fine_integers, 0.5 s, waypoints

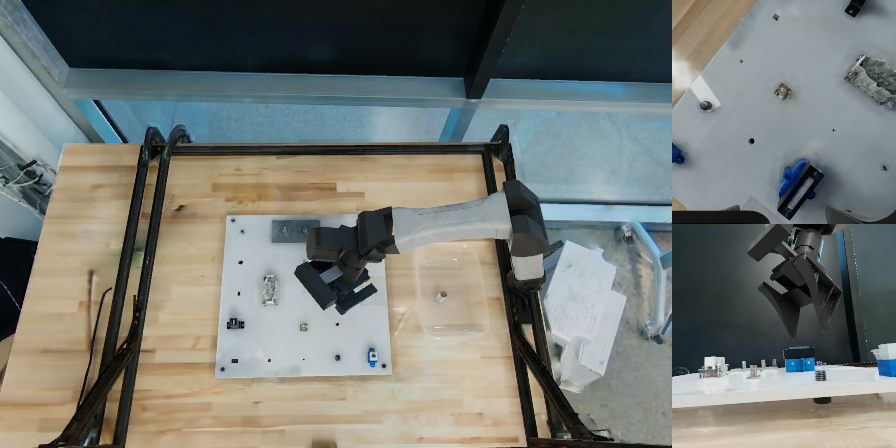R 416 35 103, 30 27 -92, 62 -78 -3, 74. Camera 454 310 1070, -2 -40 -92, -100 0 2
41631,3457,10343,-27658,-9573,-5620,7400

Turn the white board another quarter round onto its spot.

42942,2875,10850,-30834,7147,-6115,7400
